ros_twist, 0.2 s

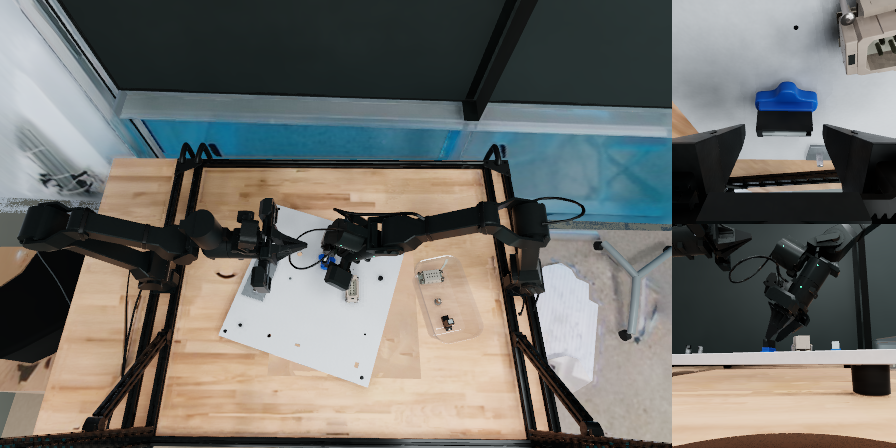R 483 -51 77, 55 -16 -82, 28 96 0, 63. Camera 466 308 1027, 1 -42 -91, -100 -2 0

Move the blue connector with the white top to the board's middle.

twist: {linear: {x: 0.030, y: -0.008, z: -0.045}, angular: {x: 0.00, y: 0.00, z: 0.00}}
gripper: {position: 0.063}
